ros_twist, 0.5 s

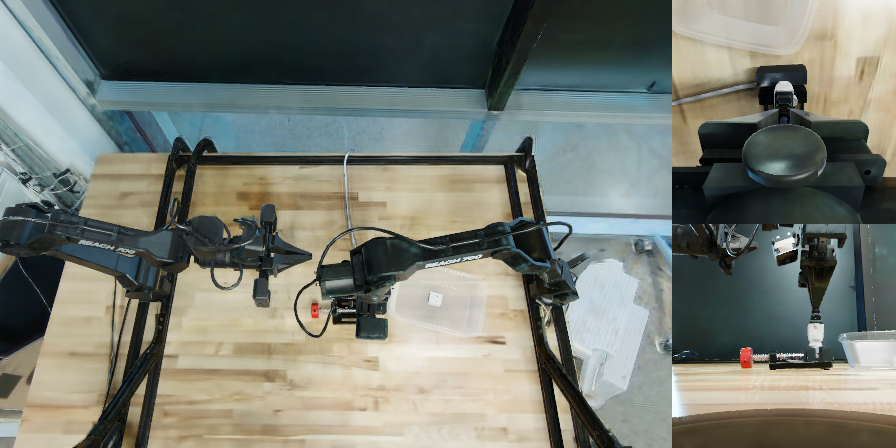R 414 51 118, 3 -1 -100, 4 100 0, 10. Camera 467 295 1034, 2 -42 -91, -100 -2 -2

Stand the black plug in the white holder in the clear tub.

twist: {linear: {x: -0.001, y: 0.000, z: 0.039}, angular: {x: -0.02, y: -0.01, z: 0.21}}
gripper: {position: 0.000}
